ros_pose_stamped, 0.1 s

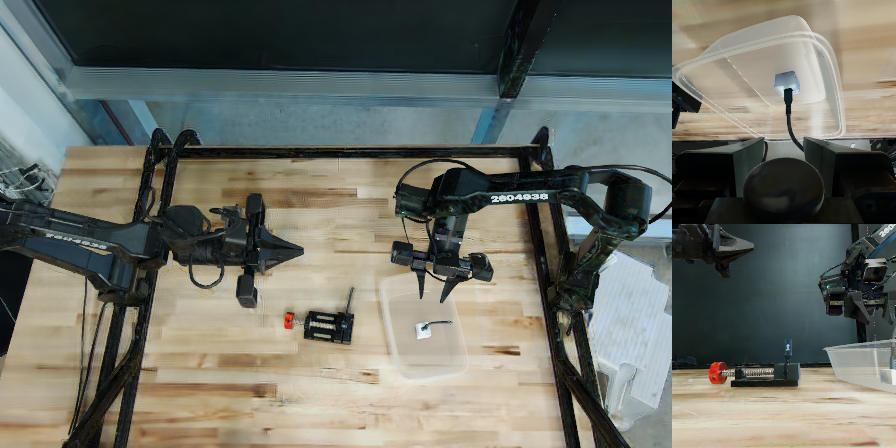R 291 25 111, 15 70 -70, -98 18 -4, 36. Camera 455 317 1042, 2 -43 -90, -100 -2 -2
pose: {position: {x: 0.2911, y: 0.0253, z: 0.1115}, orientation: {x: -0.598, y: 0.702, z: 0.234, w: 0.309}}
gripper: {position: 0.0363}

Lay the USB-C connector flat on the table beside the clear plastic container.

pose: {position: {x: 0.2916, y: 0.0283, z: 0.1034}, orientation: {x: -0.613, y: 0.694, z: 0.241, w: 0.292}}
gripper: {position: 0.0358}
